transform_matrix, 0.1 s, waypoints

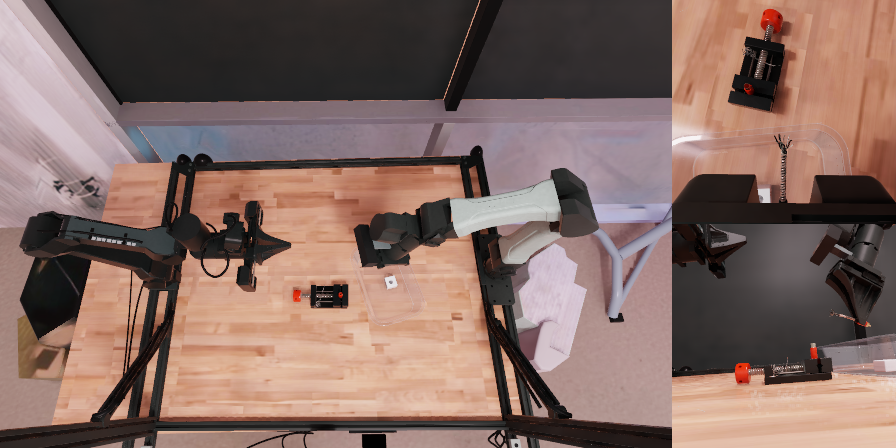R 309 6 105, 44 8 -89, 18 -98 0, 8. Camera 447 323 1062, -1 -41 -91, -100 1 1
matrix: 0.878 0.181 0.444 0.309 0.164 -0.983 0.078 0.006 0.451 0.004 -0.893 0.105; gripper: 0.008

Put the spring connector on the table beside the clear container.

matrix: 0.963 0.159 0.219 0.282 0.152 -0.987 0.047 -0.095 0.223 -0.012 -0.975 0.104; gripper: 0.000
